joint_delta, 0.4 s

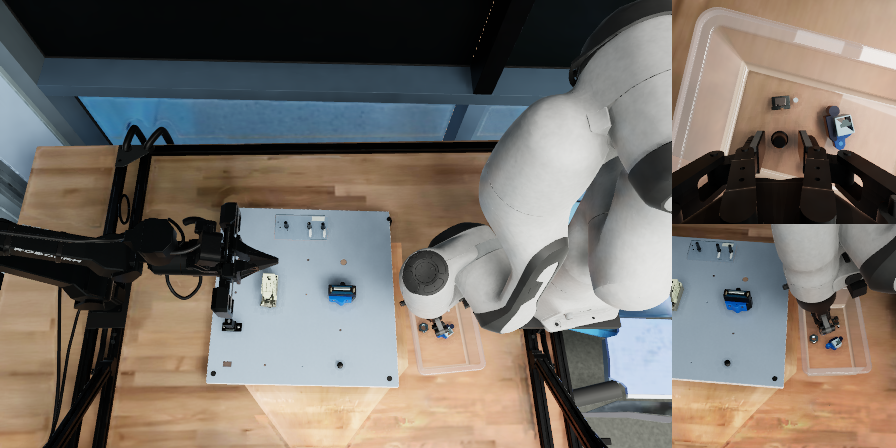R joints -12 8 16 -171 -22 166 142, 242 42 26, -20 -7 -98, -34 94 0, 30. Camera 449 299 1080, -1 -39 -92, -100 0 1

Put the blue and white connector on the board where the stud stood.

R522378619469725413359507
